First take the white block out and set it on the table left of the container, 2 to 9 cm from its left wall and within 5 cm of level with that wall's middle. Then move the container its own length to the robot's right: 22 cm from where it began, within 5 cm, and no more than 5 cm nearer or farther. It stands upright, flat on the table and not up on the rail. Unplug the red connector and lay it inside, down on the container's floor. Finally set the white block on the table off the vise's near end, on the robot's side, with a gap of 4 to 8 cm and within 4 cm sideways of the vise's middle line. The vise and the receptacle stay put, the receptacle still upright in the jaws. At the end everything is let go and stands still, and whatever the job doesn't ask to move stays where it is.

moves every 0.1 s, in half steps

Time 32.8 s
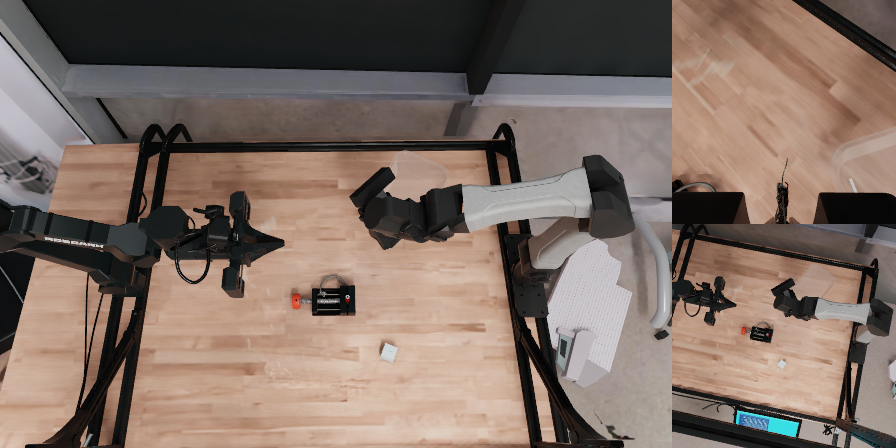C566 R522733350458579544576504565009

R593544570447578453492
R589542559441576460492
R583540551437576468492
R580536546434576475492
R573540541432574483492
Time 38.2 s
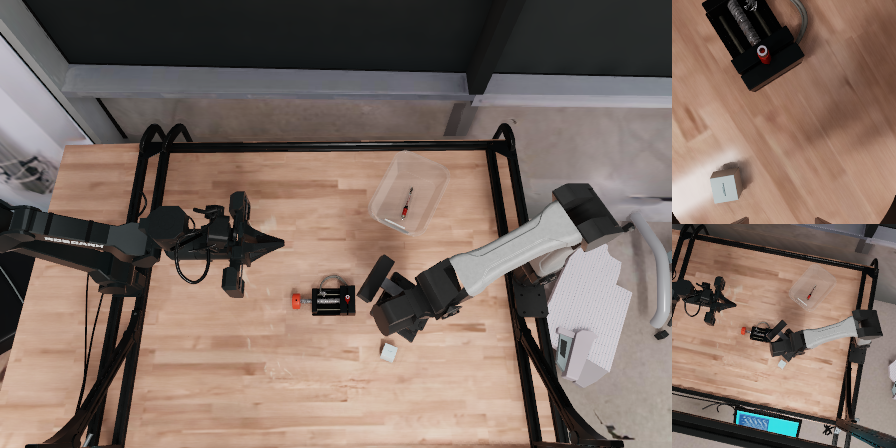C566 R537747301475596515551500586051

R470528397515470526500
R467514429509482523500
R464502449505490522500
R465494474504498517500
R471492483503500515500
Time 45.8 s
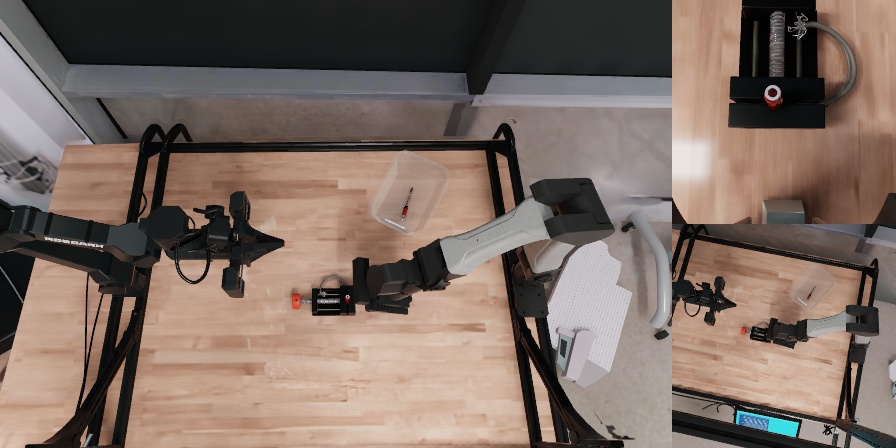C566 R529763319458591501501499600047

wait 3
R500486500
R500470500
R512432501
R520394500
R537384500
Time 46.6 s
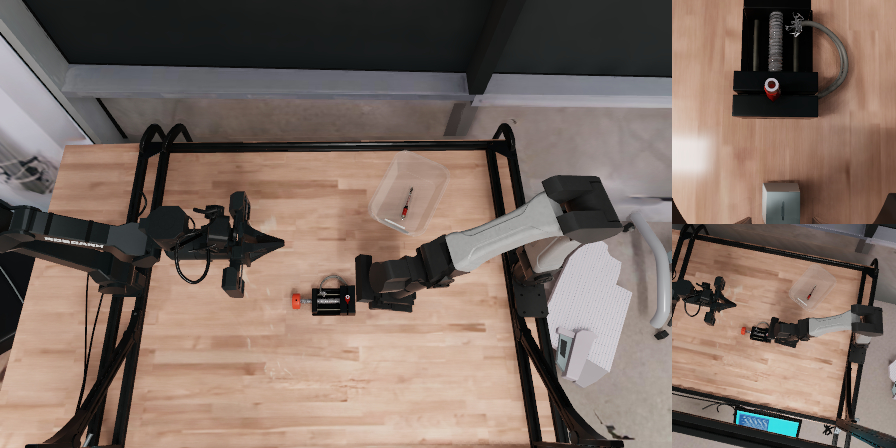C566 R531756319459591501501499600047

R555398500
R566442500
R567476501502502490500
R553498500503502488500
R538502502502504490500
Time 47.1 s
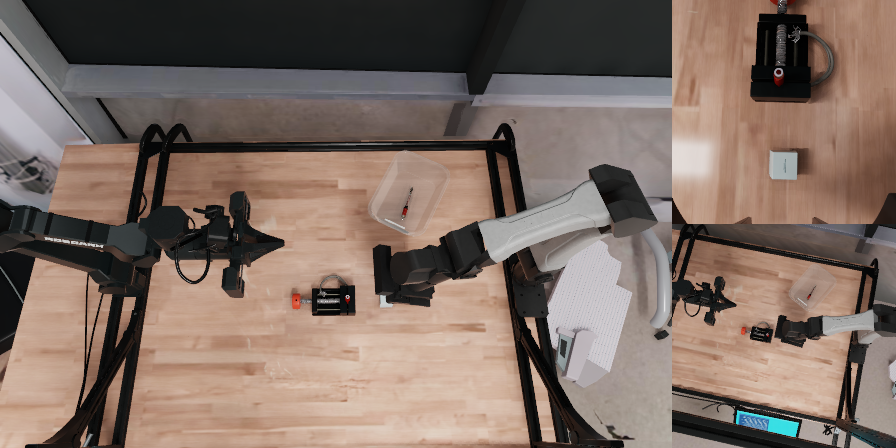C566 R537747319457590500499500600047

R524496503501504494500
R514492503
R512490503
R510490502
R508492502
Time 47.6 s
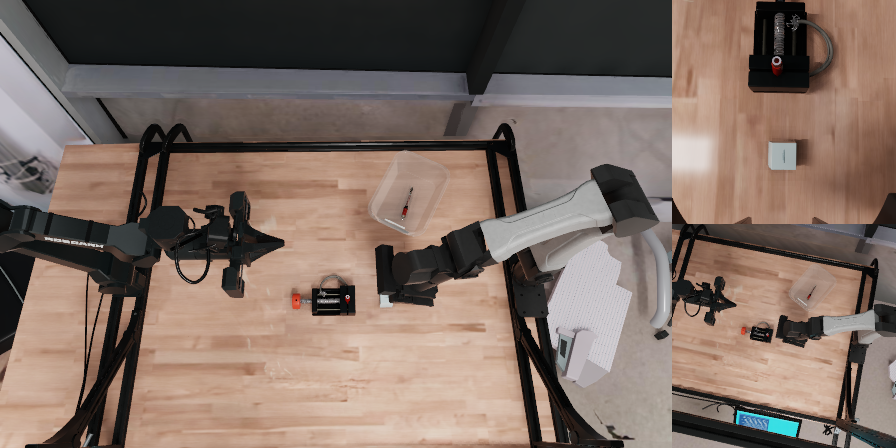C566 R539746319459591500500500600047

R506494501
hold
hold
hold
hold
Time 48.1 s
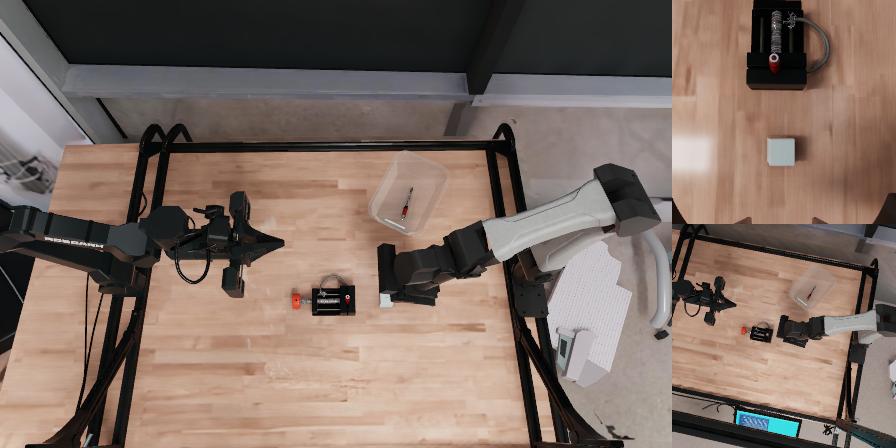C566 R540746319459591501501500600047

hold
hold
hold
hold
hold
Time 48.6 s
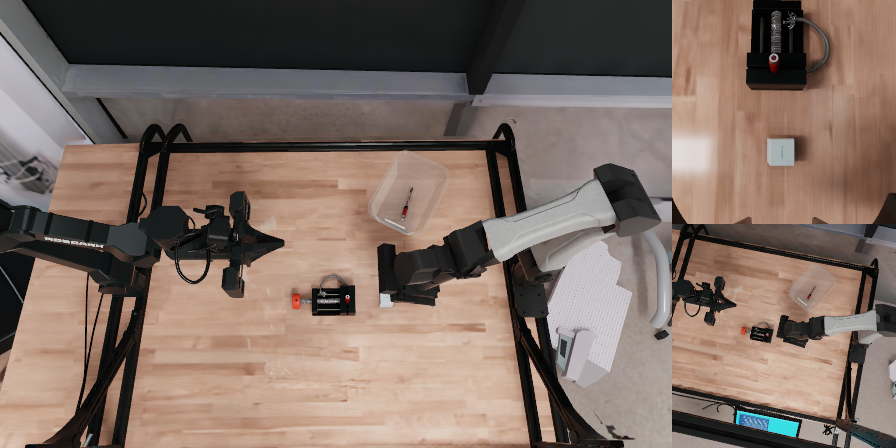C566 R540746319459591501501499600047

hold
hold
hold
hold
hold
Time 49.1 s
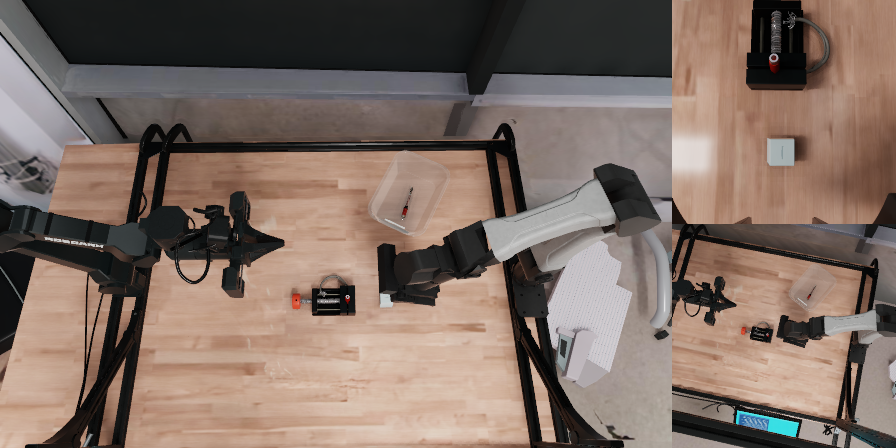C566 R540746319459591501501499600047

done
